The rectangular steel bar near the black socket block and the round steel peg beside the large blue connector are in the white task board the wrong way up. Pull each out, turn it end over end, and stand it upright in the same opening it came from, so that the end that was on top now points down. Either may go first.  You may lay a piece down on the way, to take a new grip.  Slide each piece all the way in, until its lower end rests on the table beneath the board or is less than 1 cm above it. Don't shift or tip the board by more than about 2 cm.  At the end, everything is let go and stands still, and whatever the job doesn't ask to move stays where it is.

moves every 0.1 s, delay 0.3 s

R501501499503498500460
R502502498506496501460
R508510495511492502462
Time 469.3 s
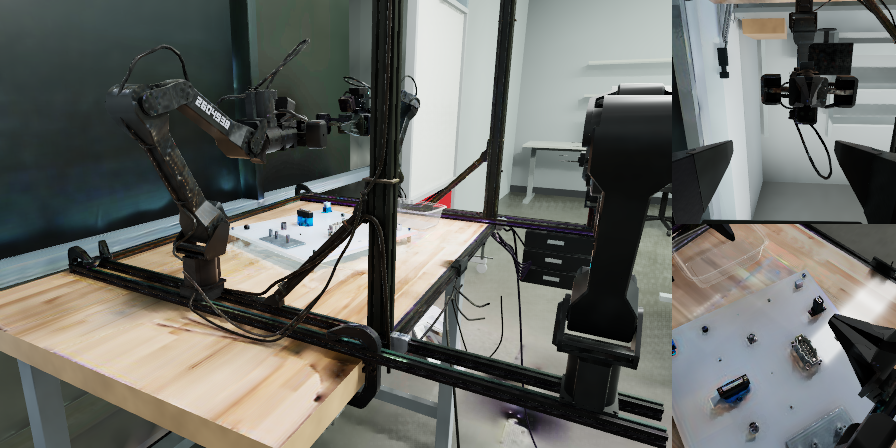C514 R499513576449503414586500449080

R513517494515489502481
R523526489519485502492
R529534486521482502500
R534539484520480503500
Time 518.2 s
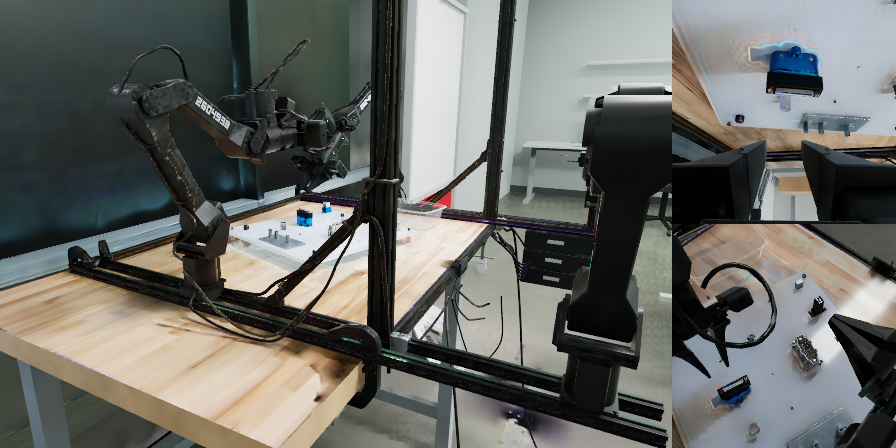C514 R482557576455572447576499435027

done
